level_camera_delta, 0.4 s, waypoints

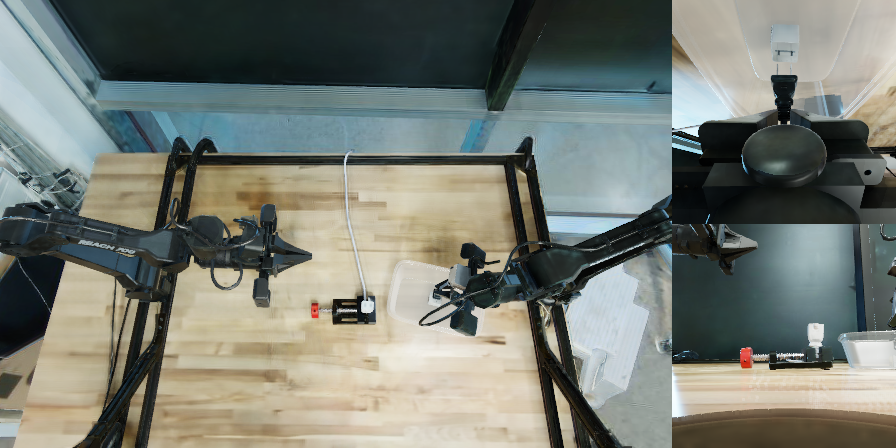R 213 945 274, -65 73 18, -25 2 -97, 10. Camera 1034, -2 91 42, 100 2 0

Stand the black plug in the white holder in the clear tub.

R500502500498502501490
